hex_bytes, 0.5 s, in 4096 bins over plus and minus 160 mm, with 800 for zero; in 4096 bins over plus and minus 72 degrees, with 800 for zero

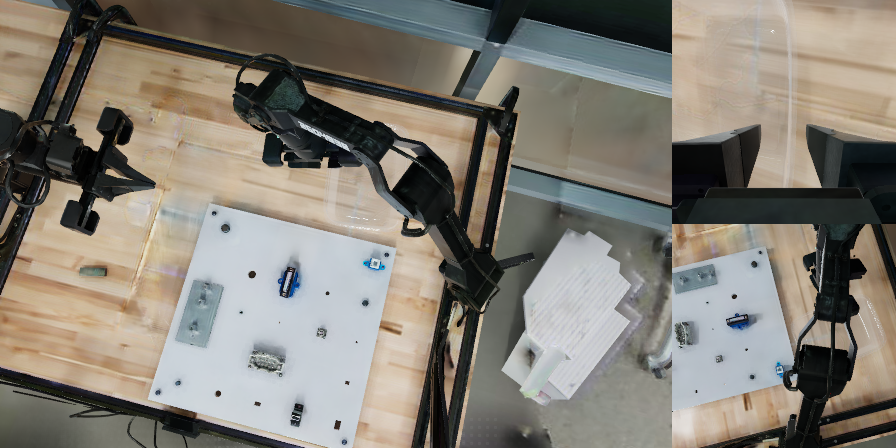R -17 900 318, 33 94 -5, -94 33 11, 35. Camera 989, 0 98 22, 100 0 0

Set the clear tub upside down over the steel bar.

81681A91D7FC7FC8058C4
